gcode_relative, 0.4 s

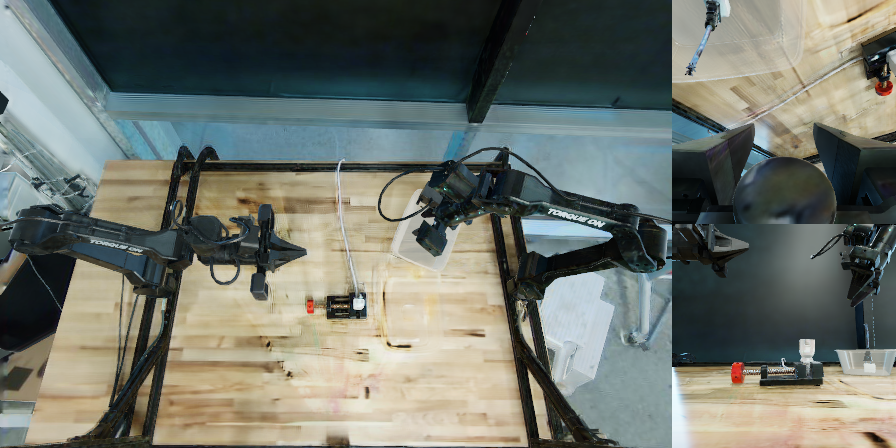R 277 -99 193, 48 -13 -87, 45 88 12, 51. Camera 472 302 1043, 0 -42 -91, -100 -1 0

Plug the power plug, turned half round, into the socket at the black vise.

G91 G1 X-22.7 Y-19.2 Z-14.9 A3.8 B11.5 C-3.7 S43.0
